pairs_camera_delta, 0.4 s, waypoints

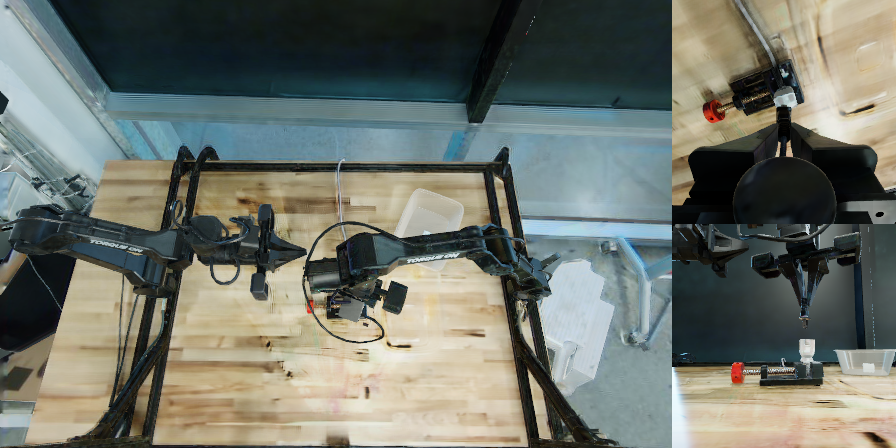R 52 156 917, 1 42 91, 94 32 -16, 10. Camera 1043, 0 -42 -91

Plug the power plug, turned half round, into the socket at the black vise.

position x=+0 y=-1 z=-1 rotation rx=-0.1 ry=-6.0 rz=-12.7 grip=-10
